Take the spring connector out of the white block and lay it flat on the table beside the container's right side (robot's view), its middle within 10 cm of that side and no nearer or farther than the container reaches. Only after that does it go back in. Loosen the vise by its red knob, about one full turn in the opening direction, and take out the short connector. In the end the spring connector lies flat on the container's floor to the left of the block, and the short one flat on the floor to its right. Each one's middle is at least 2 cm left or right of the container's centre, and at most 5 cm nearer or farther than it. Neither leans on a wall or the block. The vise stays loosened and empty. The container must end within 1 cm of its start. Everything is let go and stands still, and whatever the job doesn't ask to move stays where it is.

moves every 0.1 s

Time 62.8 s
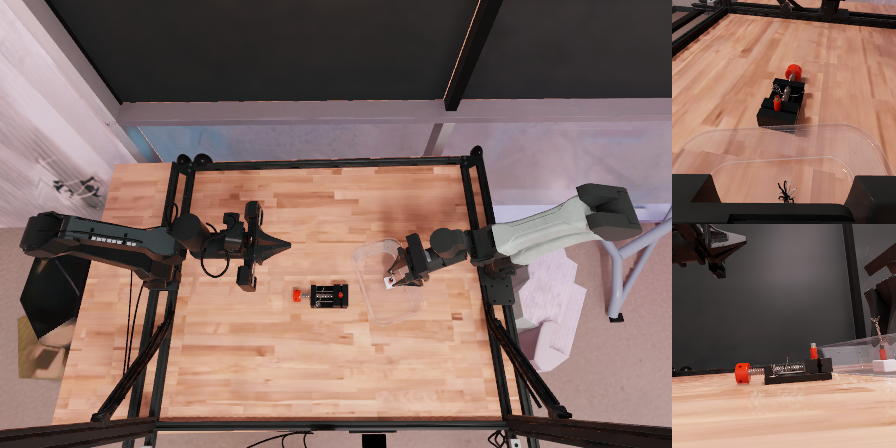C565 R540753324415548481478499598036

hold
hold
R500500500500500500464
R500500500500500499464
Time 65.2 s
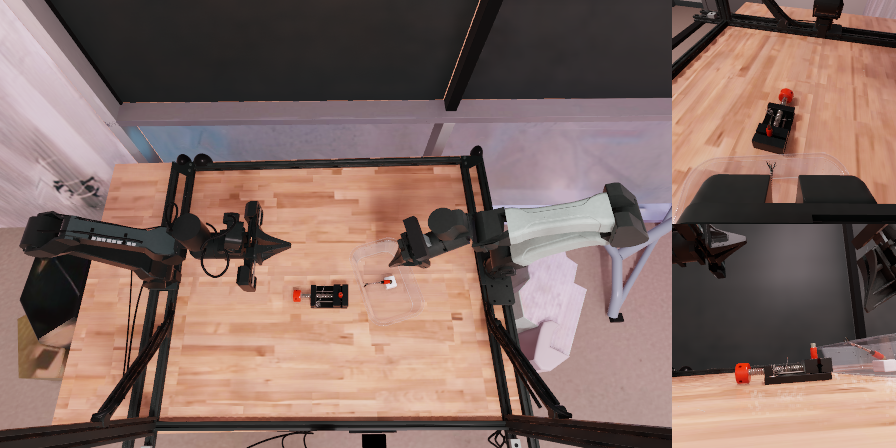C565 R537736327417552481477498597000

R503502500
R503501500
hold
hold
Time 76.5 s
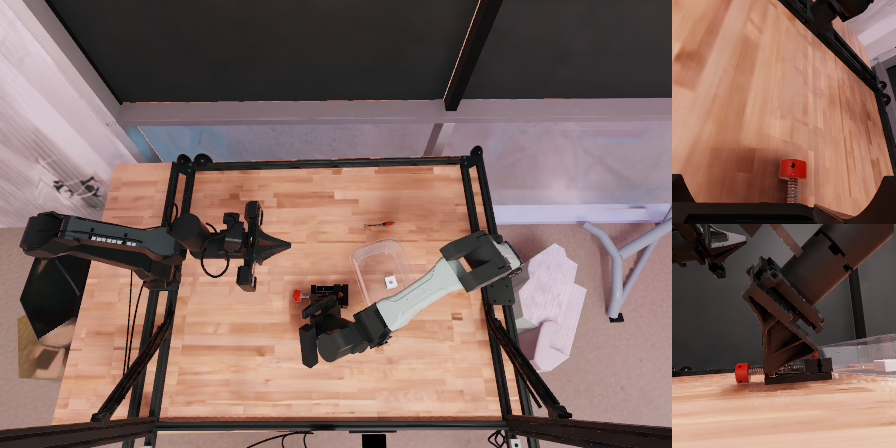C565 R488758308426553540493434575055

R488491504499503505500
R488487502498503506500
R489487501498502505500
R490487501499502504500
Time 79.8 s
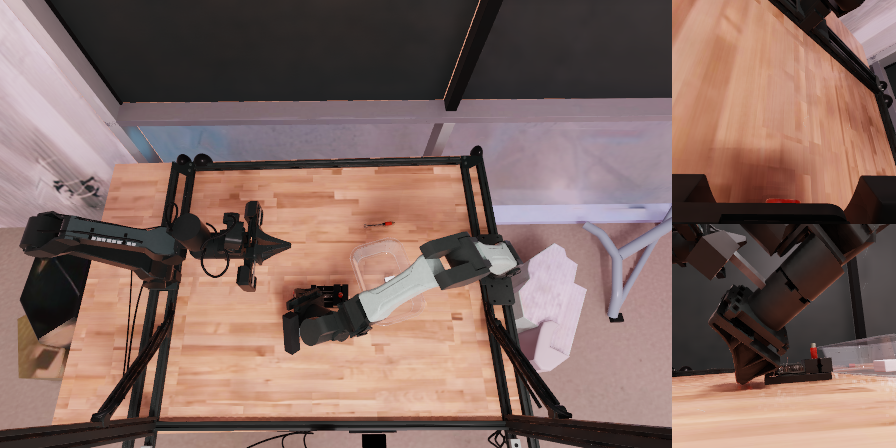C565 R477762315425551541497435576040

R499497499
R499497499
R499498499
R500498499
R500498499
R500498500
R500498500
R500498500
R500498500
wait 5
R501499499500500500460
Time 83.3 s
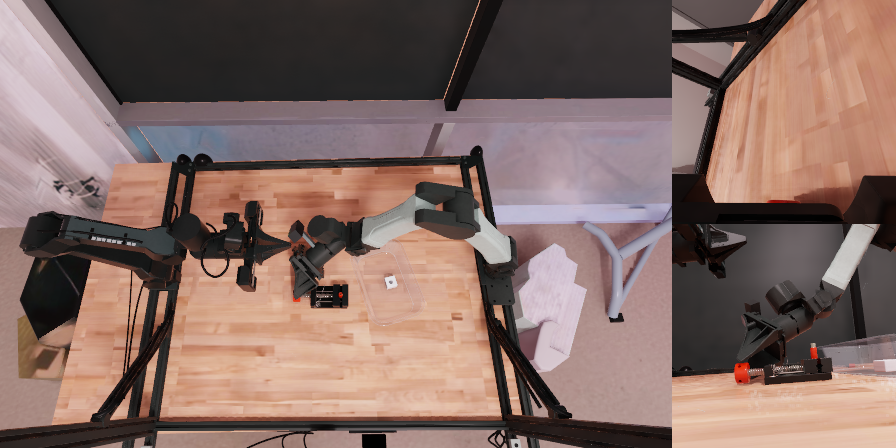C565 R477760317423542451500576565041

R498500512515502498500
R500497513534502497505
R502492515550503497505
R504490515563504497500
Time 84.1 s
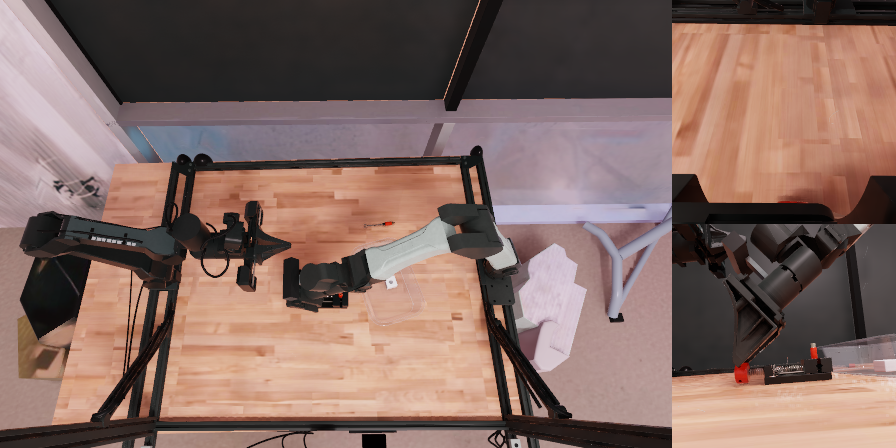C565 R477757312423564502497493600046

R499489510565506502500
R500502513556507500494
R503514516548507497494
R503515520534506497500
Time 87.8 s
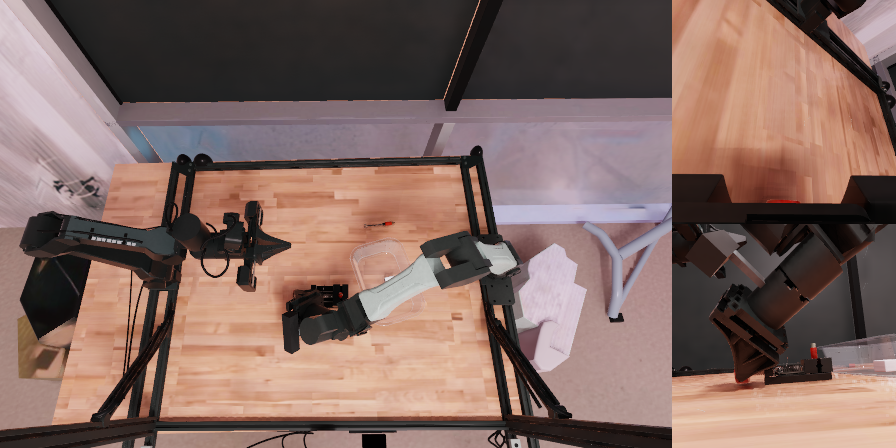C565 R477762315424553539497438579029

R500496490455499499490
R499492489443498499490
R498488487436497499490
R499489489431497498490
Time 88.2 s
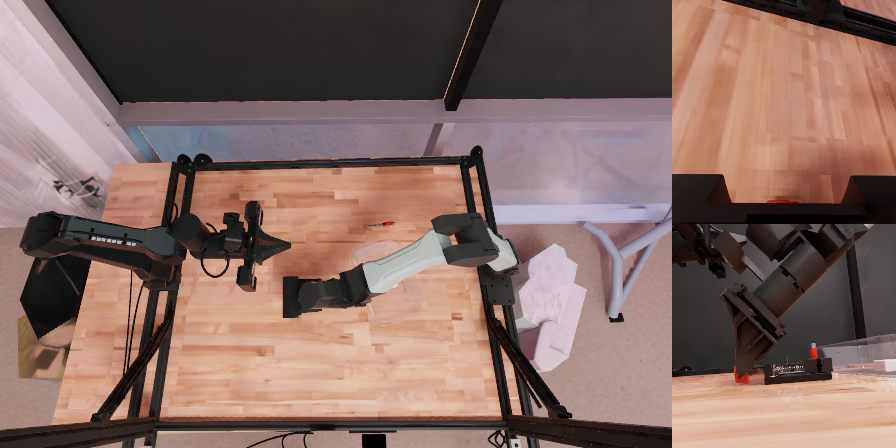C565 R477761315424564515498475597029

R501490491430497497490
R503491493432498497490
R504492496435498497490
R504494498443499497490
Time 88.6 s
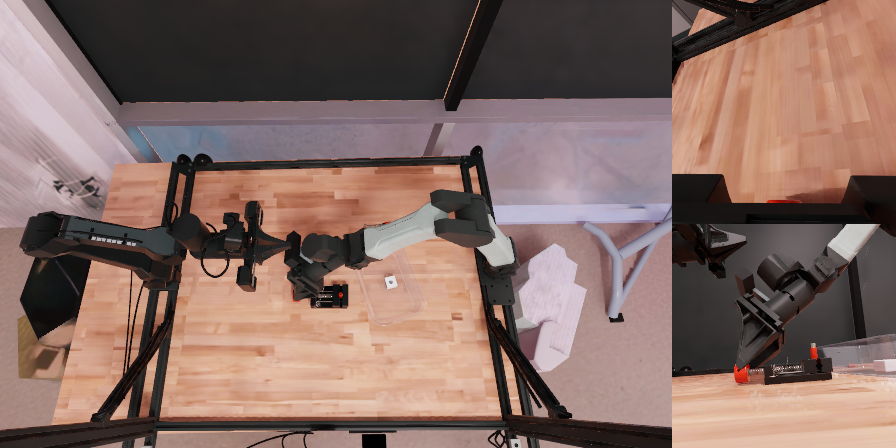C565 R477760316424557469499546589029

R504495500448499496490
R502498502462500497490
R501500505473501497490
R500500504484502498490
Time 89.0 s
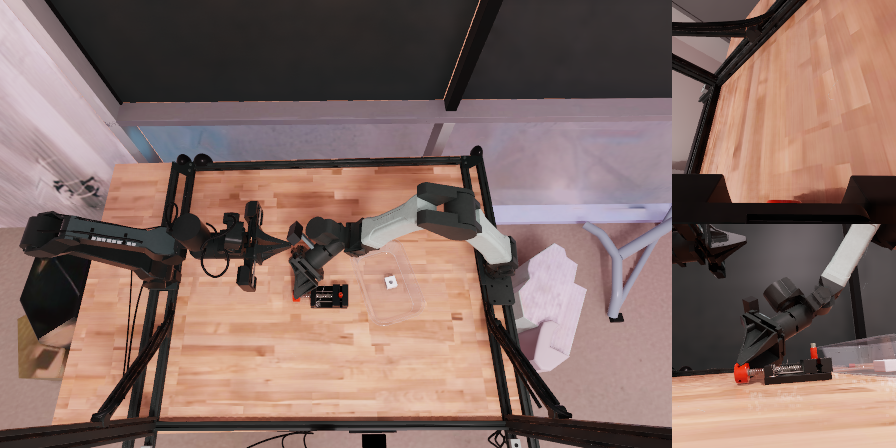C565 R477760316424544452499573568029

R500500504490502498490
R500501505493503497514
R499502506495503497511
R498501510505503497515
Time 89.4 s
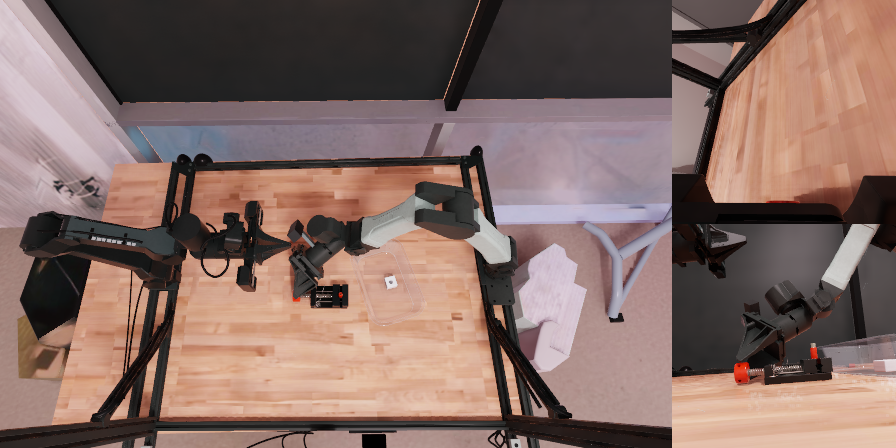C565 R476760317423542452500576565041

R498500512515502498500
R501497511533501497505
R504493513549502497500
R505490514563504496500
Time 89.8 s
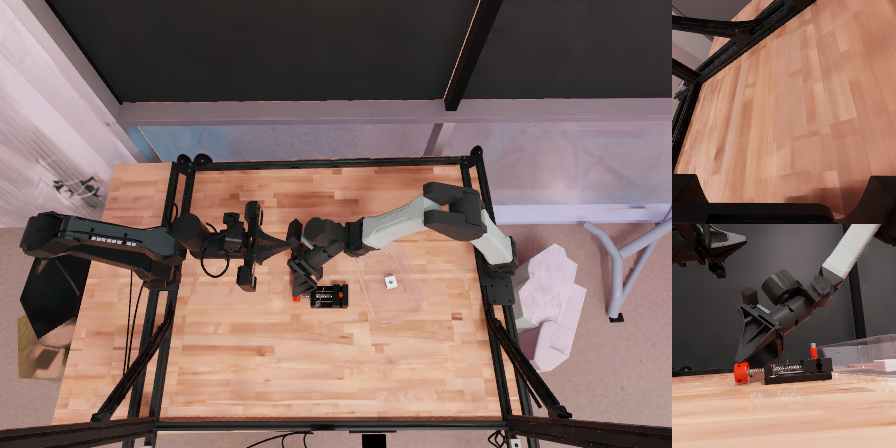C565 R476760319423554466500554584046

R508489508569503496500
R509490503572502495500
R512491503572503495500
R508489505568504498500
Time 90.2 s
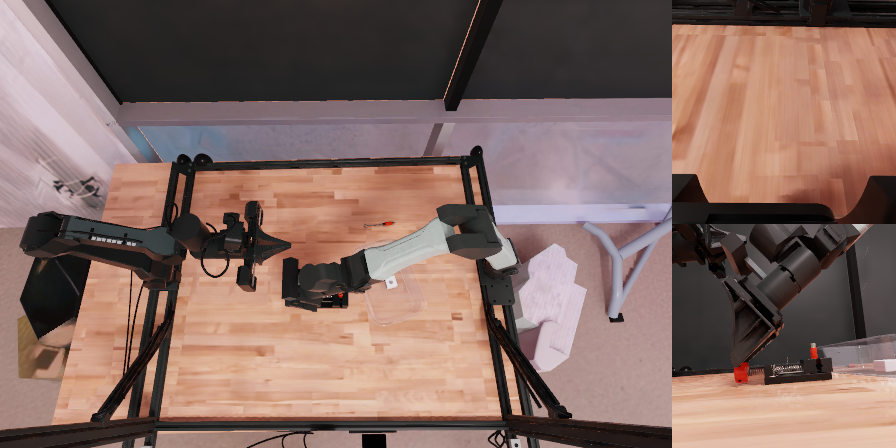C565 R476757313423563504498491600046

R502489507564505501500
R501501510554505499494
R504513512546505496494
R504515515532504496500
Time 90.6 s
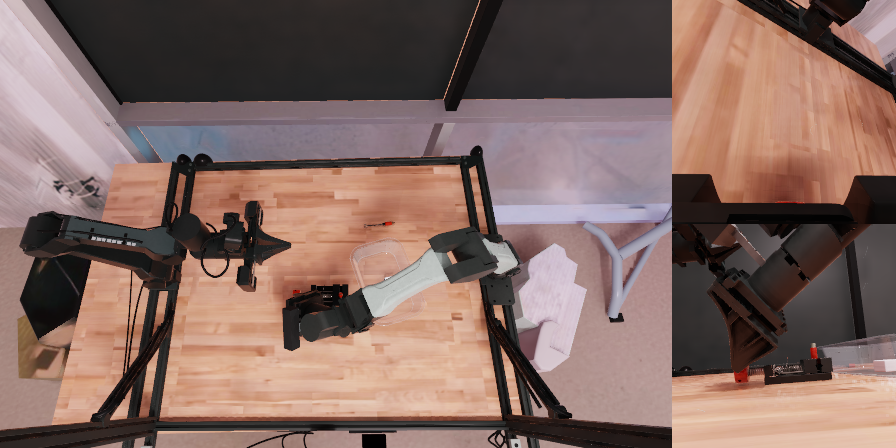C565 R477759312424554535497443582038

R500510515522503499500
R496502510510501501500
R496503504502500501500
R497505501
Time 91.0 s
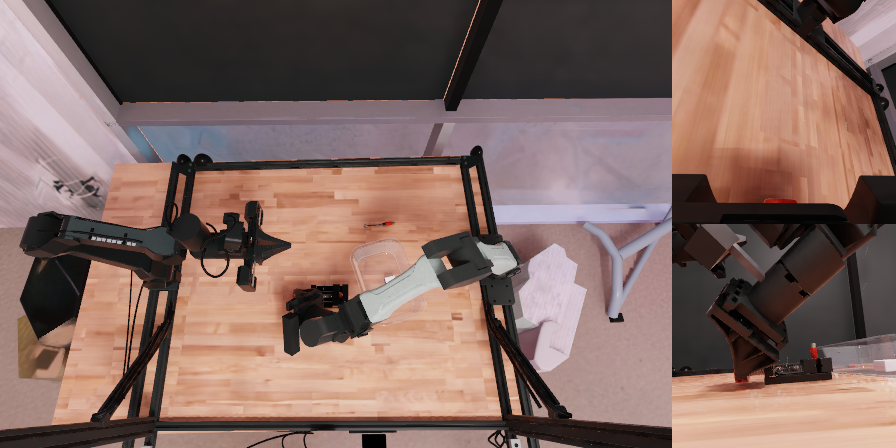C565 R477760314424550542498435576039

R499506501
R499507501
R500507501
R500507500
R500507500
R500507500
R500507500
R500506499
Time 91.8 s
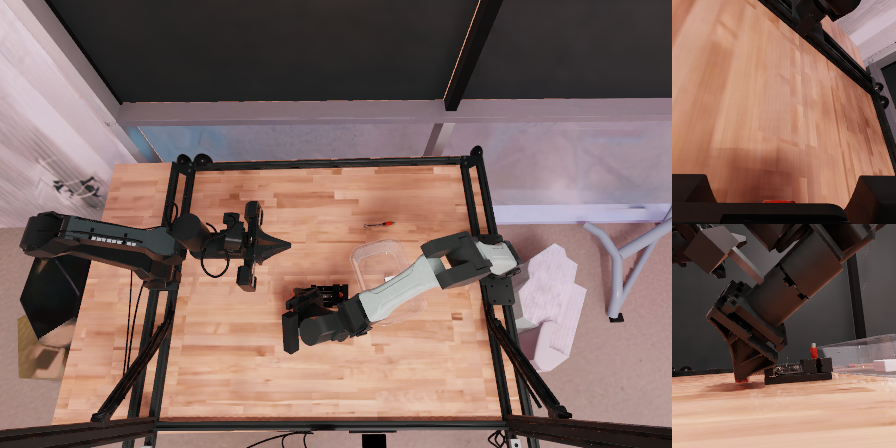C565 R477761315424550542499434576039

R500504499
R500501498
R499500498
hold
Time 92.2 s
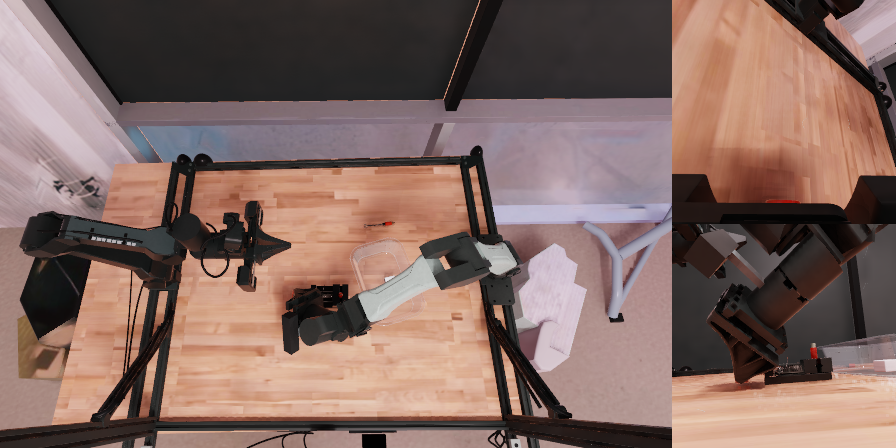C565 R477762315424551541498435576039

hold
R500500498500499499460
R501501498500499499460
R502502496491499498471
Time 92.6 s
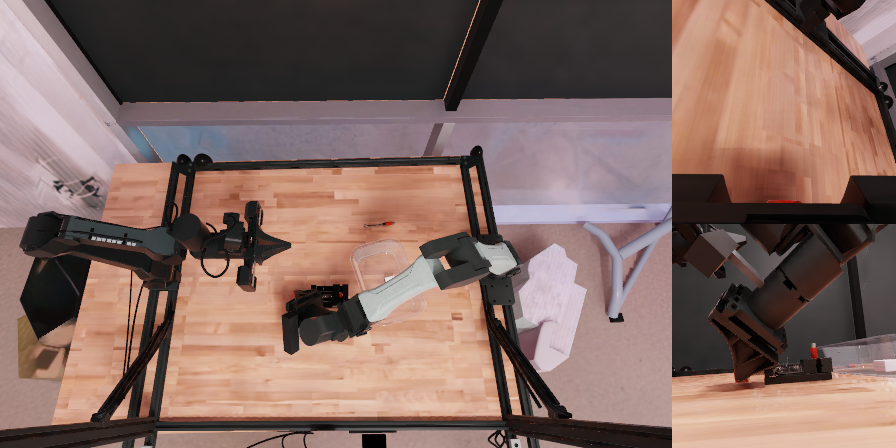C565 R477762315424551541498435576029

R502502495483499498472
R501499493469499498472
R500496490455498498490
R499491489442497499490
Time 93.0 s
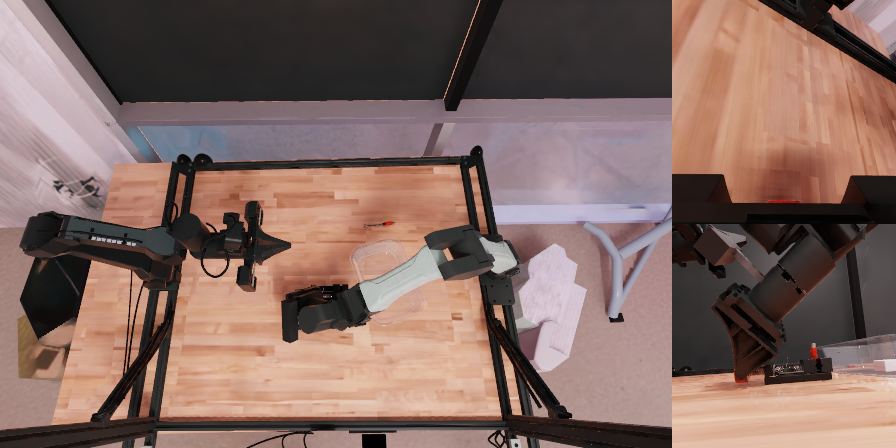C565 R477761315425559529498454589029

R498487488435497500490
R500489490431497499490
R501490492431497498490
R503491494433497498490
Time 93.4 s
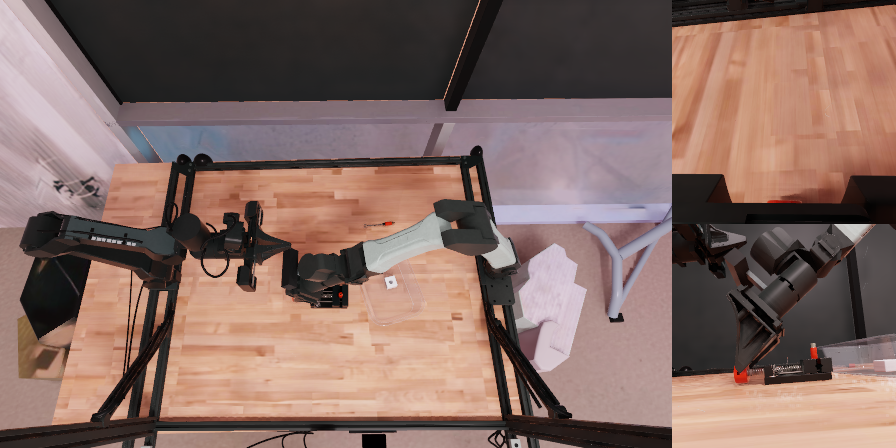C565 R477761315425565487499519598029

R504492496437498498490
R504494498445499498490
R504495500451499498490
R502498503465501498490
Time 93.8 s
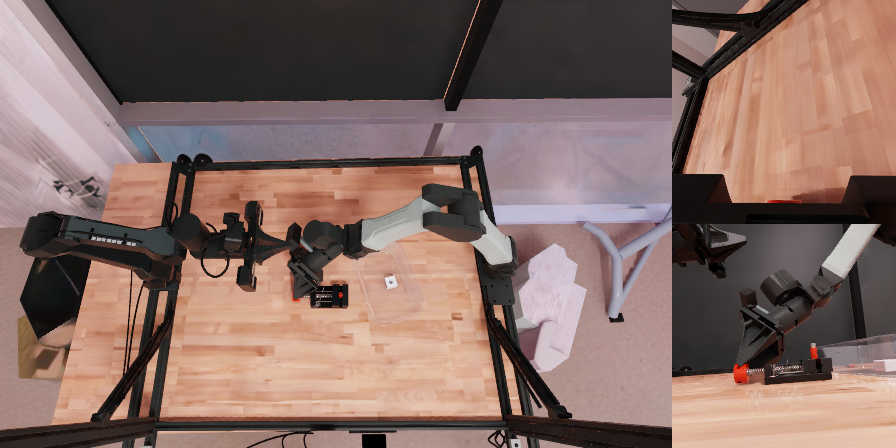C565 R476760316425548455500568574029

R500500504476502499490
R500500504487502499490
R500500504493503499490
R499501505497503499514
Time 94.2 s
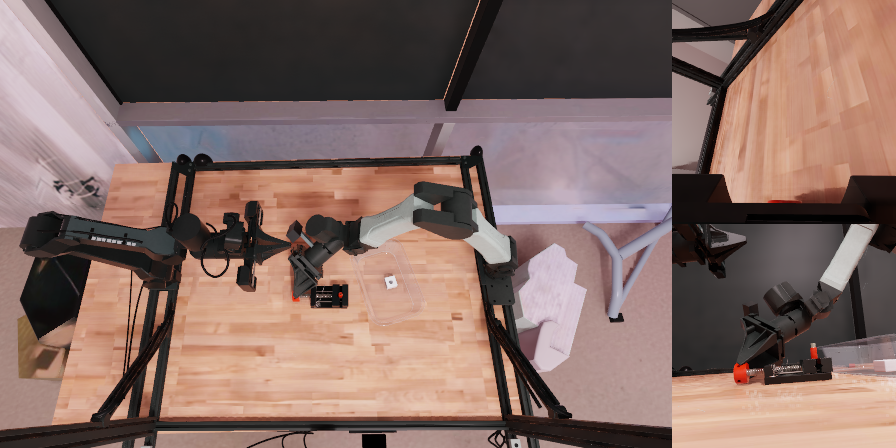C565 R476760316425542449500577563029

R499501506499504499511
R498501510508504499515
R498499513518504499500
R500496515536504498505
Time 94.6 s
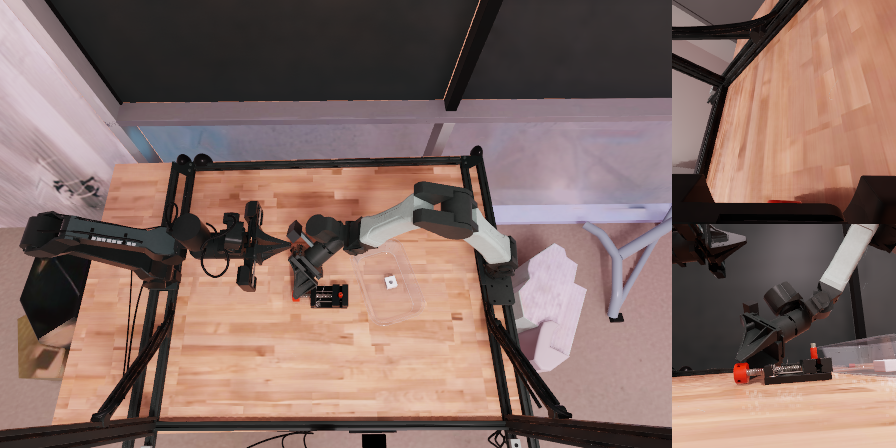C565 R476760316425543450497574567041

R502492518552506498505
R504490520566507498500
R507488517572506497500
R507484510574504498500
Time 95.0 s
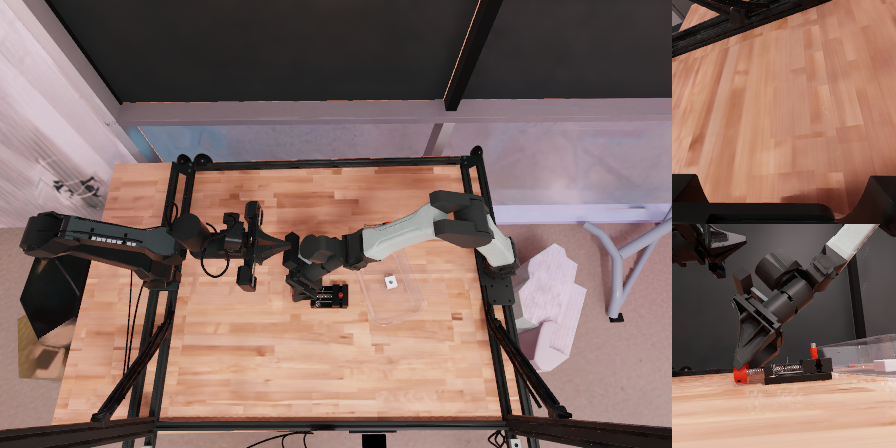C565 R476761316425563481499527596045

R508481508575504498500
R505478509571506501500
R500476508565506504500
R500488508555505503494
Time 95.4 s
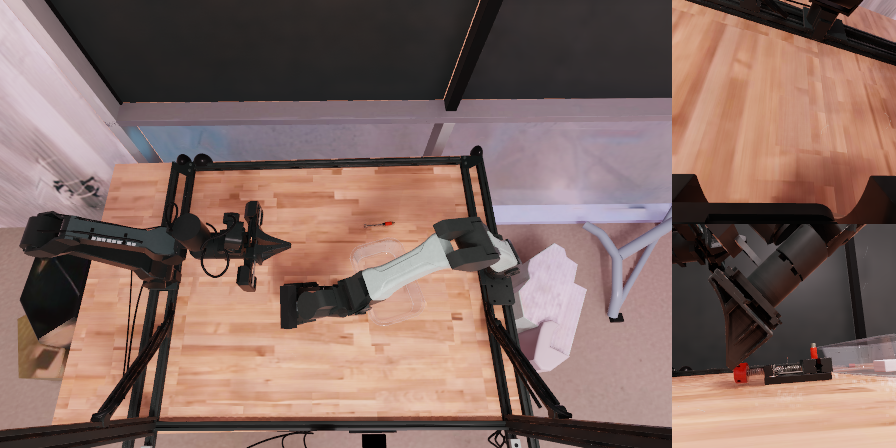C565 R475757310422560520496464593044

R504501513547506500494
R504506518534506499500
R500502522523506501500
R500502522512505501500
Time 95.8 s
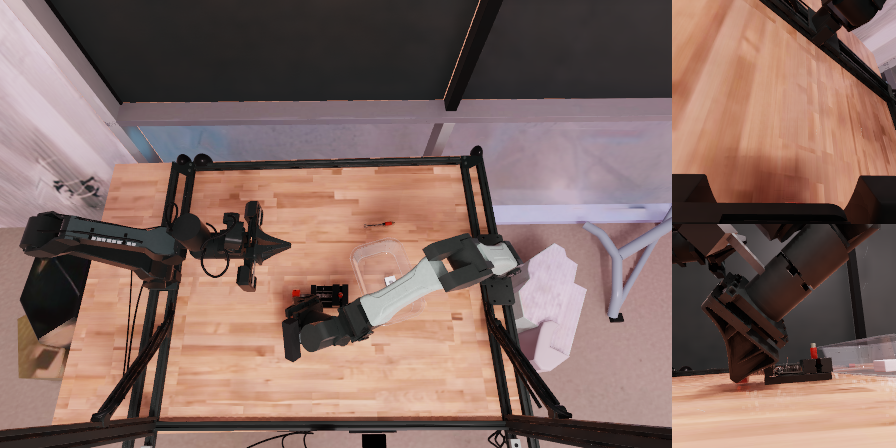C565 R476761309422552536495438578040

R500503521506505500500
R501503519503505499500
R503504516503504499500
R504503511503503499500
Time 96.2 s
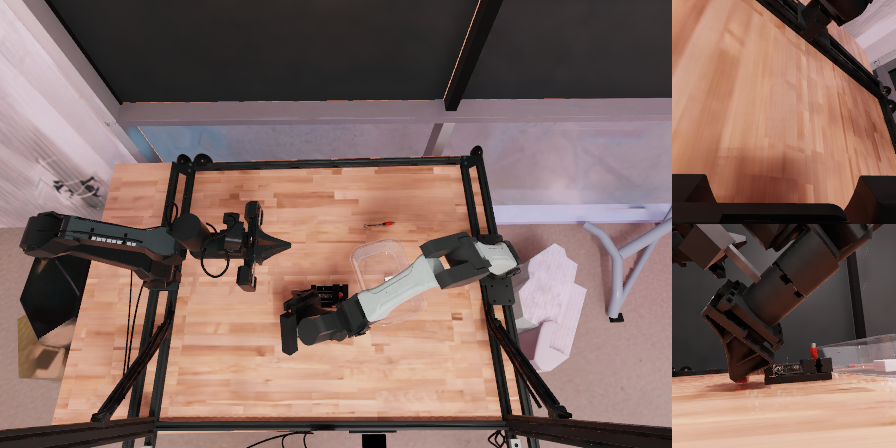C565 R475761314423551539497437577040

R505502505503502499500
R504501503503502499500
R504501503503502500500
R503501502
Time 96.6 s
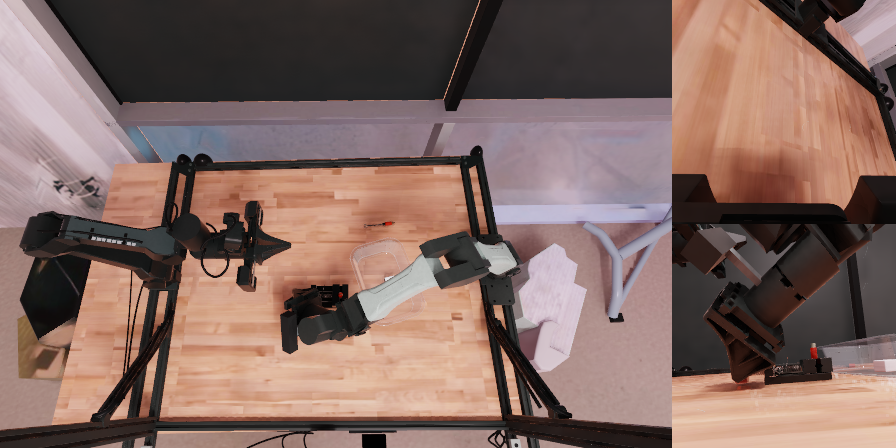C565 R476761315424551541498435576040

R503501501
hold
hold
hold
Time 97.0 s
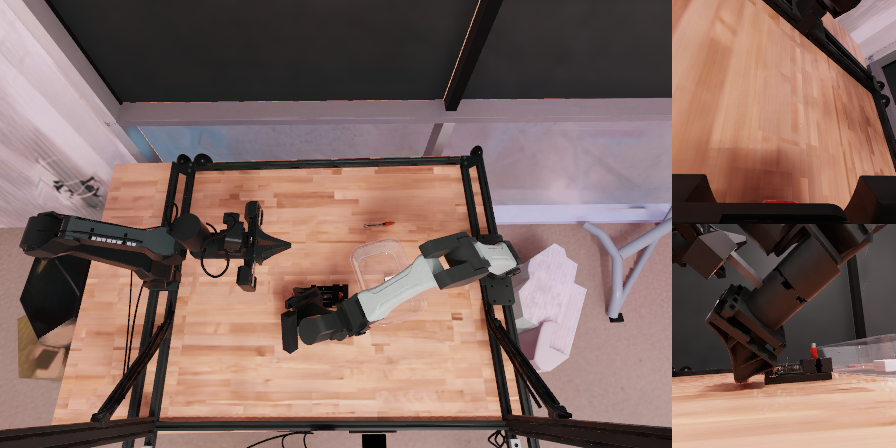C565 R476761316425550542499434575040

hold
R500501498499499499460
R501502497499498498460
R501500498491499498471
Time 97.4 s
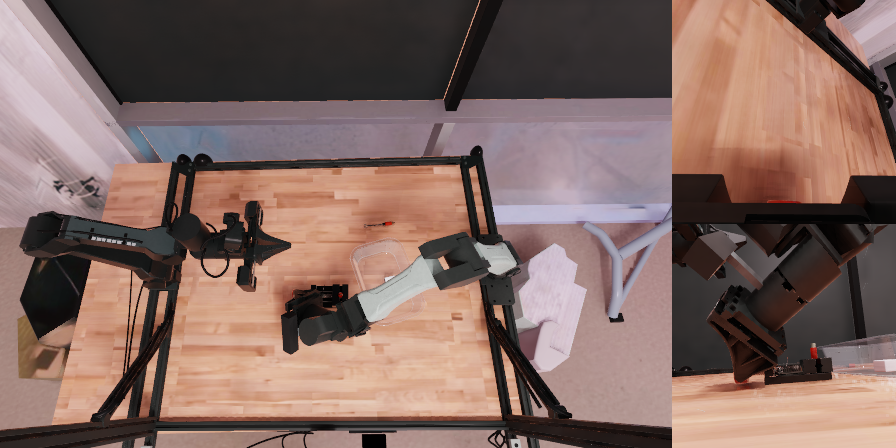C565 R476762315424551541498435576029

R502501496482499498472
R501498492468498498472
R500495489454498499490
R499490488441497499490
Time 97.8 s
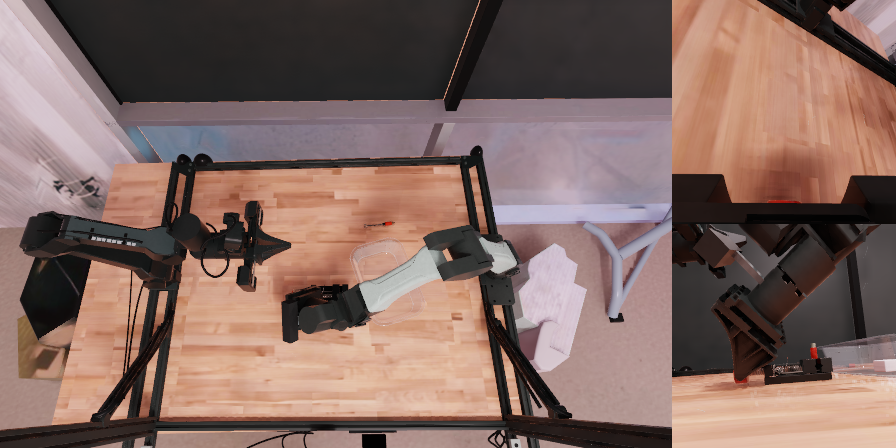C565 R476762315424558529498453588029

R498486488434497499490
R500487490429497498490
R501488491428496497490
R503490494430497497490
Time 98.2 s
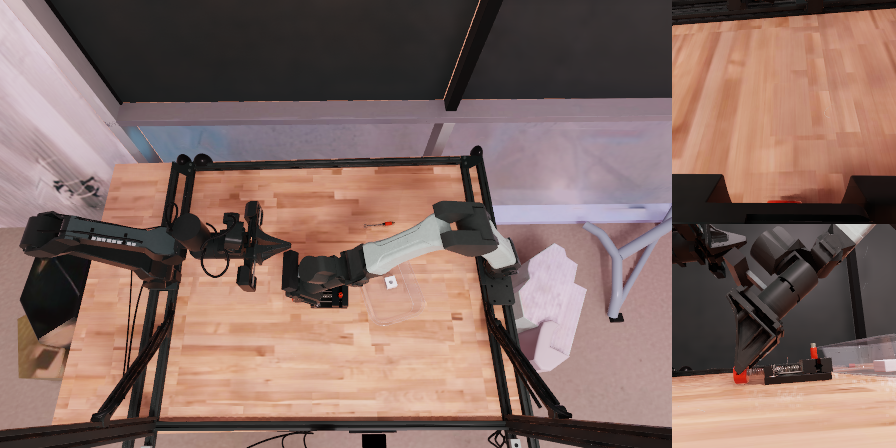C565 R476761315425565488499517599029

R504490496434497497490
R504492499442498497490
R504494501448499497490
R503496503462500498490
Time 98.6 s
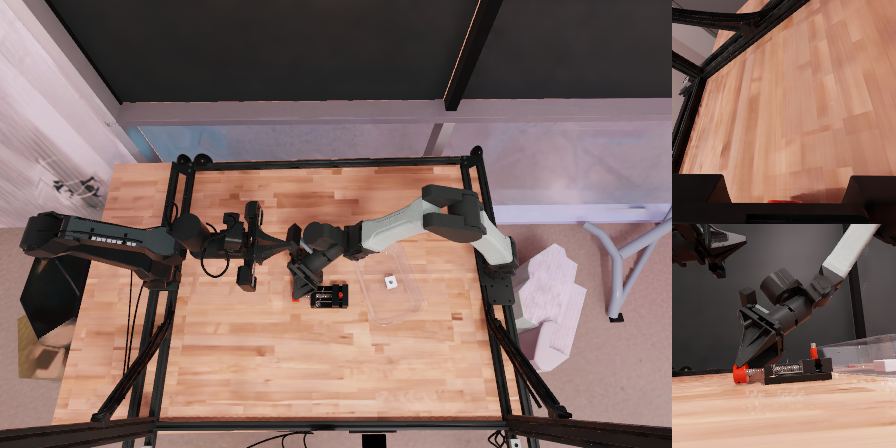C565 R476761316424549457500566575029

R501498505474501498490
R501499505484501498490
R501499506490501498490
R501499506494502498514
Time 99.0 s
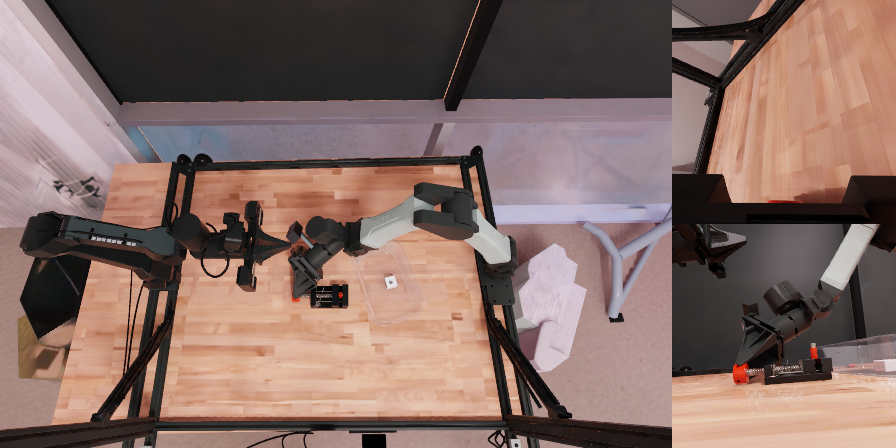C565 R476761316424542450500576565029

R501499506496502498511
R501499506496502498510
R500500506497502498500
R500500505498502498500
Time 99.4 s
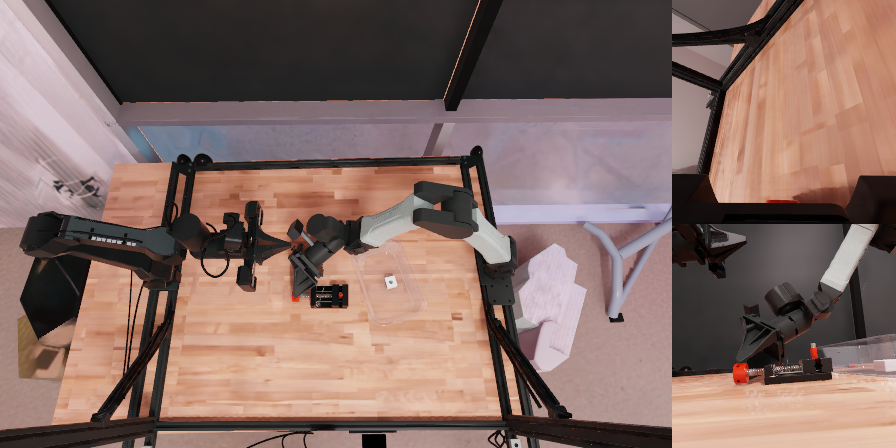C565 R476760318424541451501578563039

hold
R501500497
R501500497
R501500497
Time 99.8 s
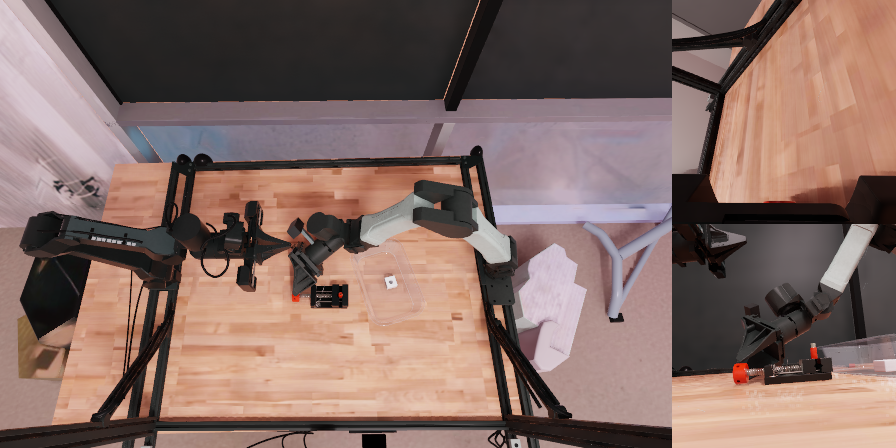C565 R476760318423541451502578562039

R501501497
R501500497
R501500498
hold
R503497507500499499507
R506494515501500499507
R514489514508499500533
R522484515515499501530
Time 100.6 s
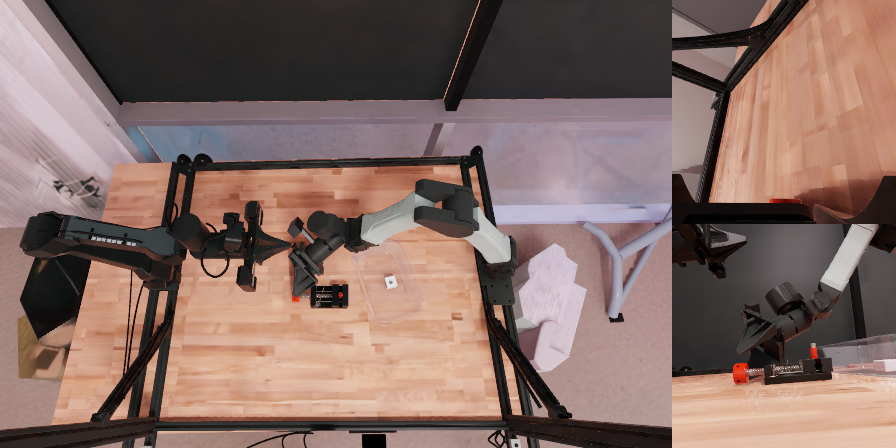C565 R477758318424540449499578563065

R536478513526498501518
R544475511534498502500
R546464506538495505500
R544454502540493509500
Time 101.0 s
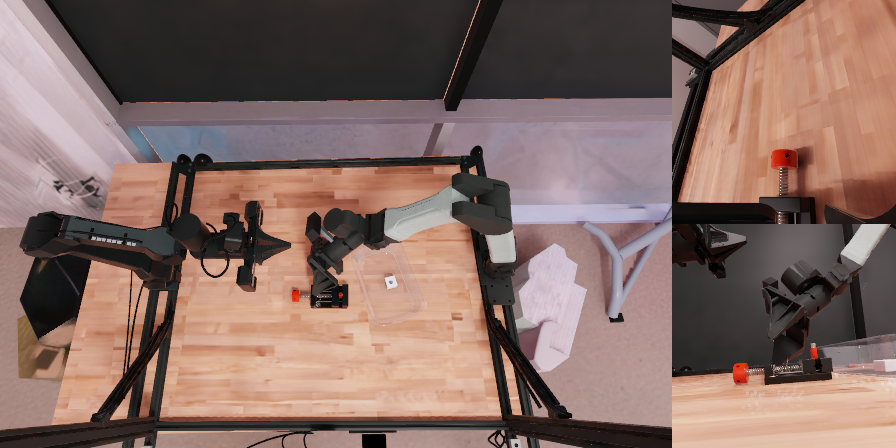C565 R491752320425554461499558582074

R543460499541492510500
R545472502542493509500
R541489505539495507500
R536497507536497506500
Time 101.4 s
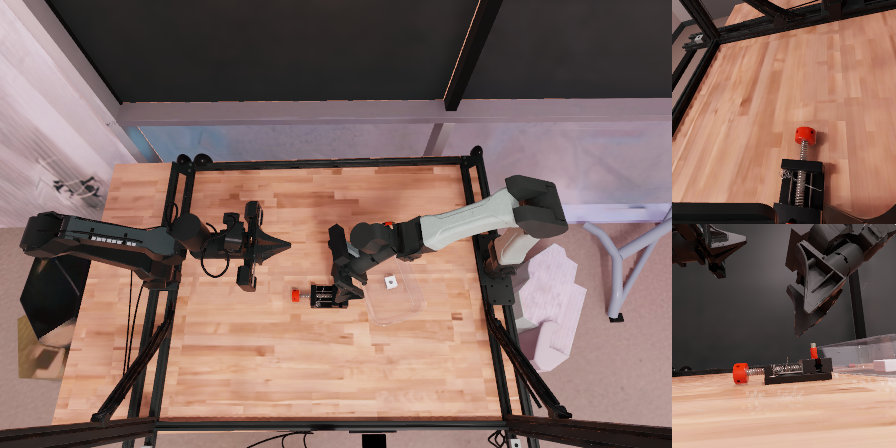C565 R504744315423558474486525596074

R528498508530498506500
R523494509525498506500
R514490508517499506500
R508488505511499505500
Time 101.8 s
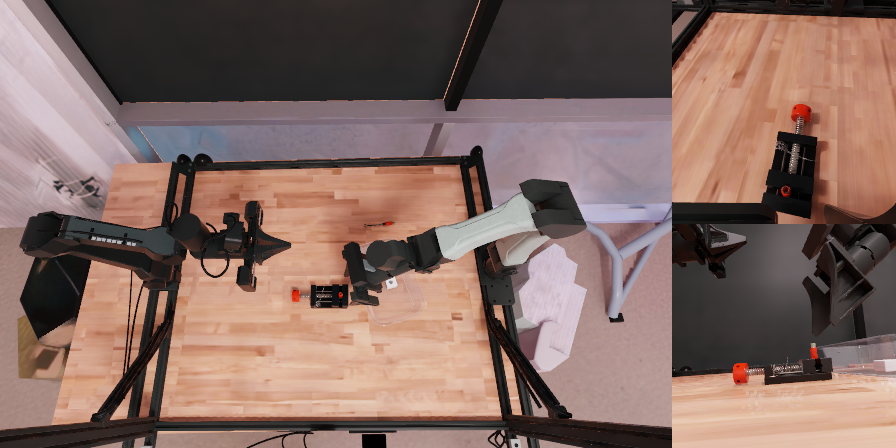C565 R511746315423562484483505598074

R504488504506499504500
R502489503504499504500
R502488503504499503500
R502487503503499504500
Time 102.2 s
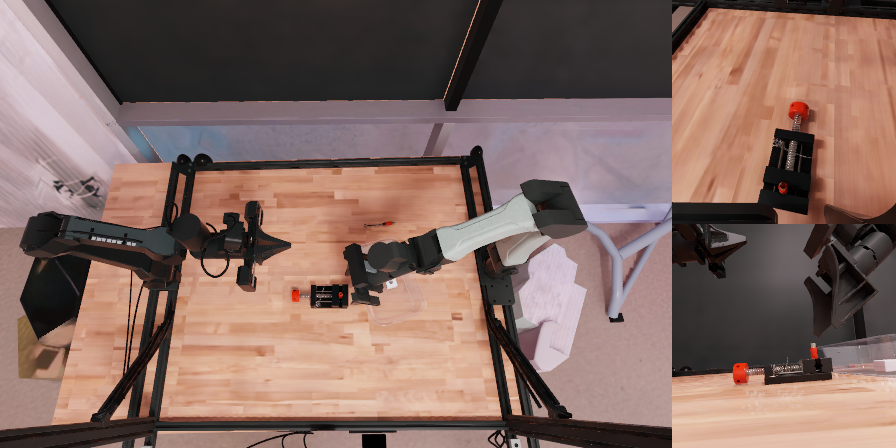C565 R512747315423562485483503599074

R501486502503498504500
R501486502503498504500
R500488501502499503500
R501493501
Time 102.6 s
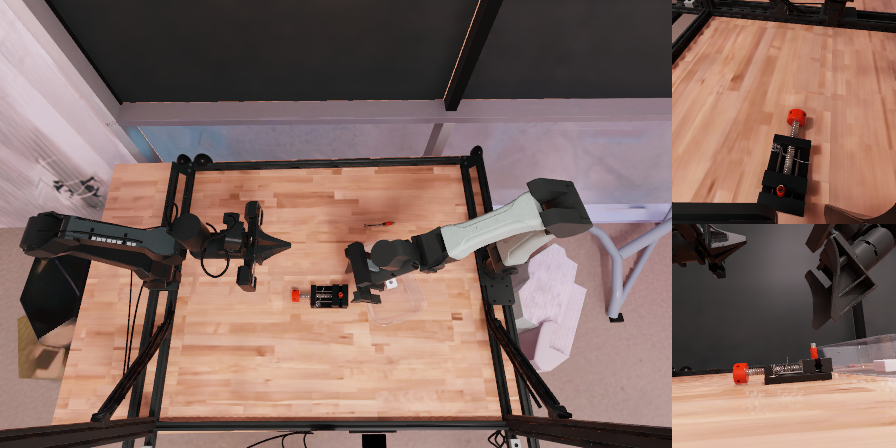C565 R512743316421560486482500598074

hold
hold
hold
hold
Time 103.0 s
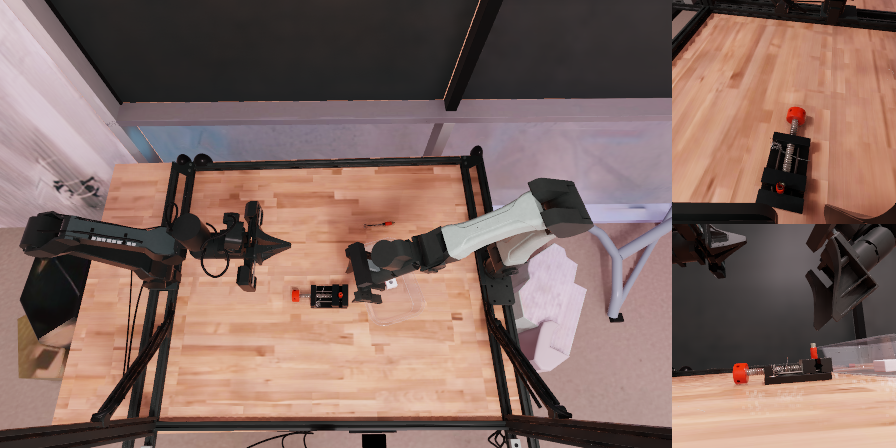C565 R512744316422561486482500598074

hold
R499499499
R499499499
R498498499
R498498500
R499499500
R499499500
R498499500
R499499500
R499499500
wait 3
R488500497500500502460
R477500494500500503460
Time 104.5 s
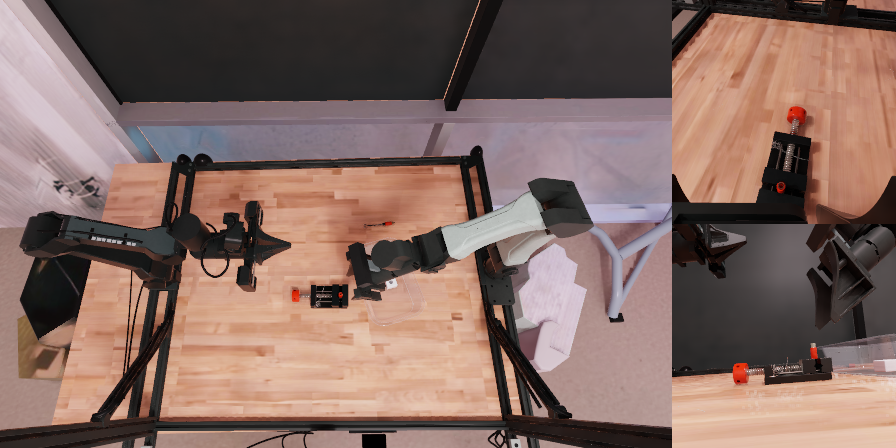C565 R512744316422561486482500598048

R471507492500500503469
R469515491500500503490
R478521493500500502507
R484522495
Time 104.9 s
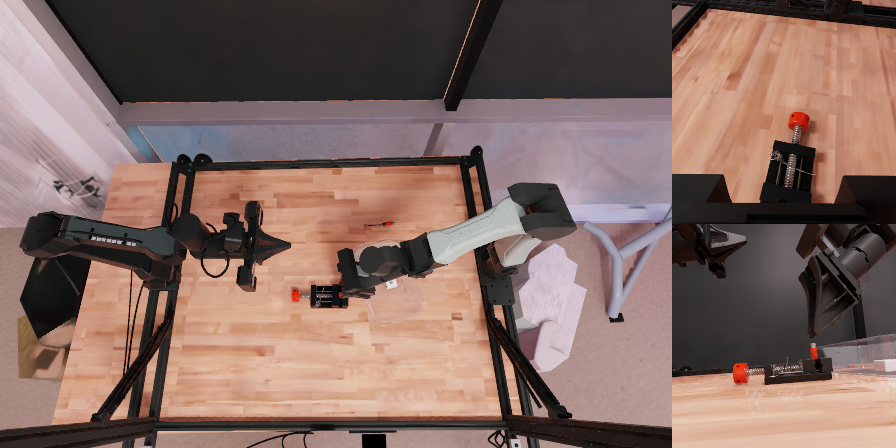C565 R507749314423562486482499598028

R488519496
R490519497
R495520498499500501500
R500522499
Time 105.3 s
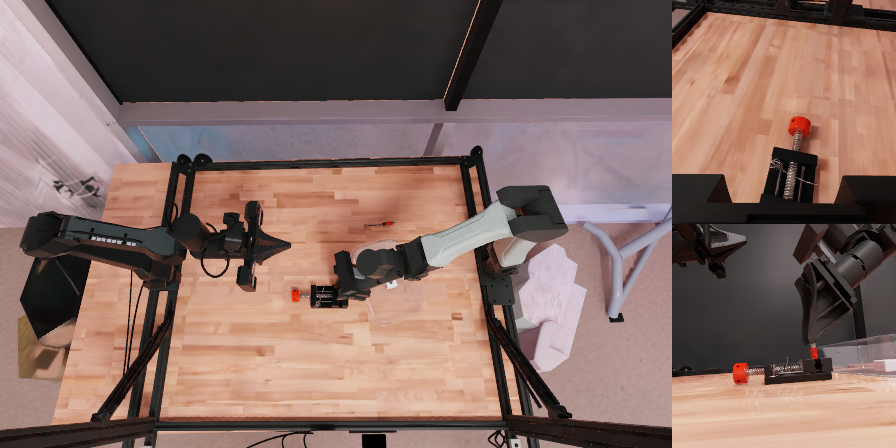C565 R504751314421559486482499598028

R502519499
R502515499
R501514499
R501513499
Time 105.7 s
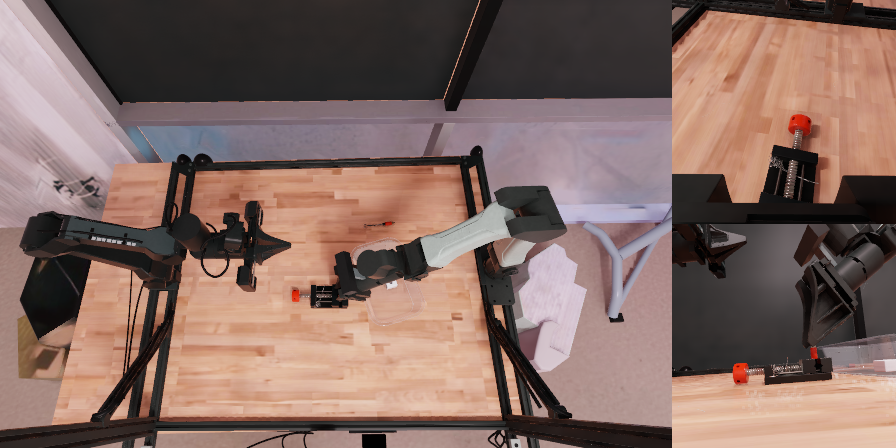C565 R504752314421559486482499598028

R501514499
R502514499
R502513499
R501508499
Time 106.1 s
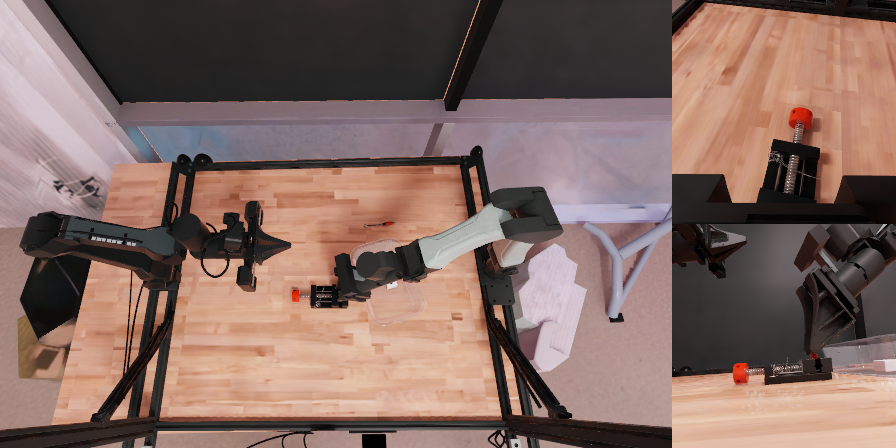C565 R505756314422561486482499598028

R499502499
R498498499
R499498499
hold
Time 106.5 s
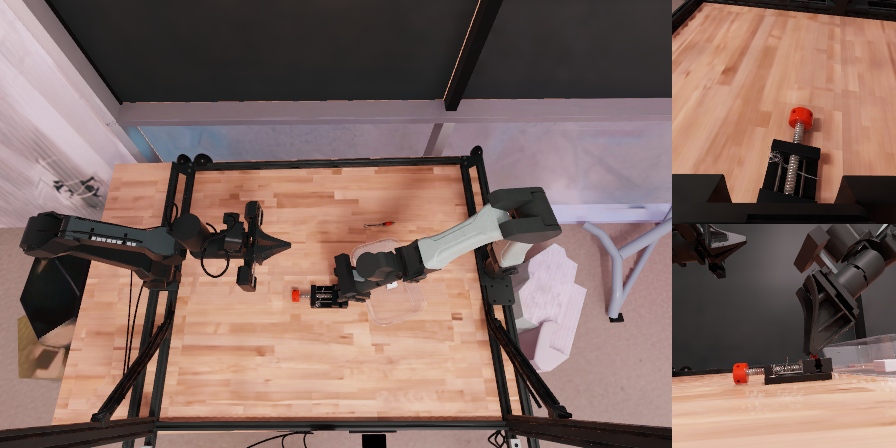C565 R504756314421560486482499598028

hold
hold
R501500500500500499471
R501500500501500499472
R500493500501500499486
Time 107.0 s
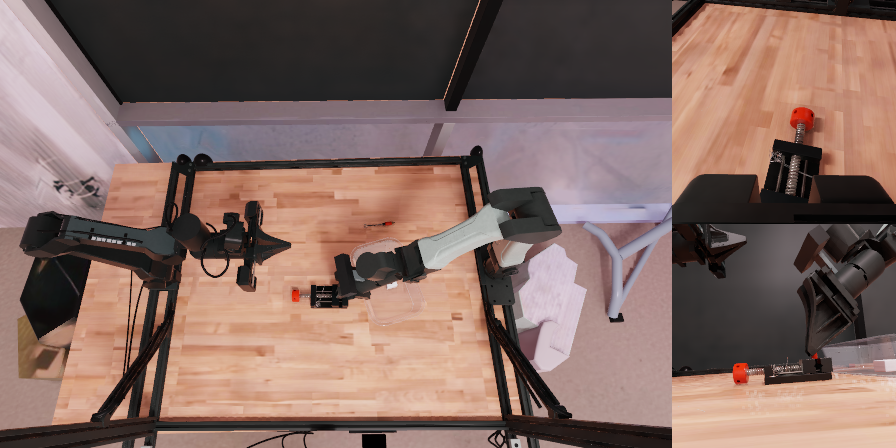C565 R504756314421560485482500598008

R500486501501500499493
R500480501501500499493
R500474501501500499493
R501470501
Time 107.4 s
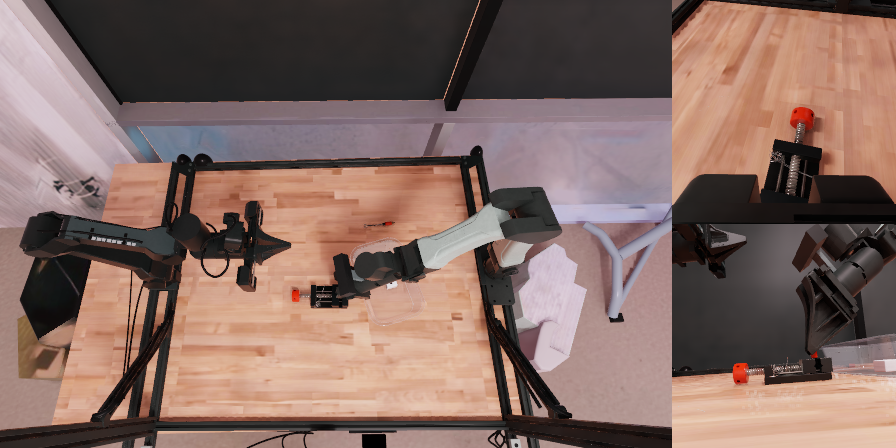C565 R504755314422561486482500598008

R501466501
R502463501
R503461501500500500493
R505453502501499499493
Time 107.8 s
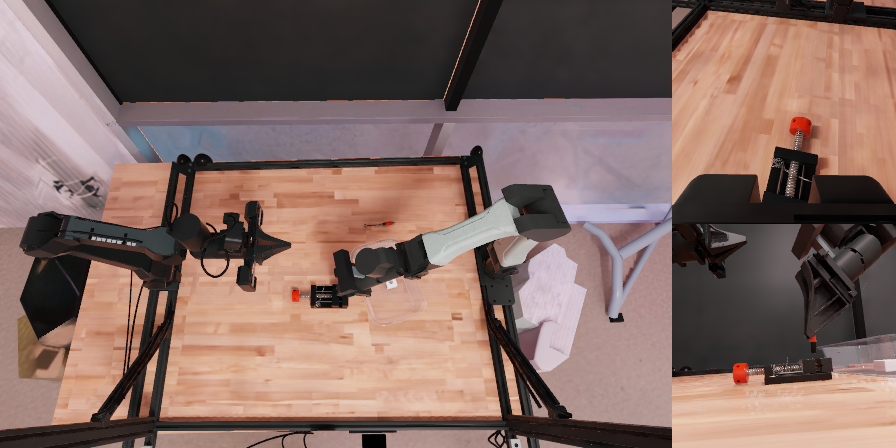C565 R505747314422561486482500598008

R507449502501499497493
R519464510502499488493
R531484517504500479493
R549502528506500466493
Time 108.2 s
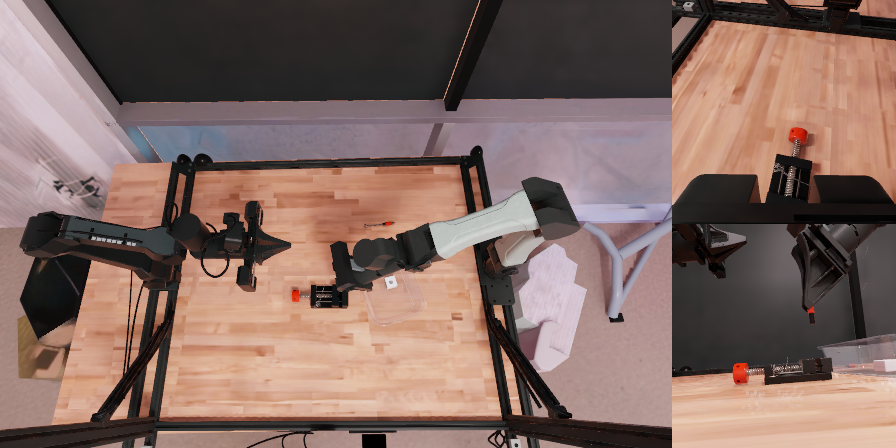C565 R506737315427567486482501598008

R563511539508501456493
R566511543510501453493
R567514542510500451493
R566513537509499453493
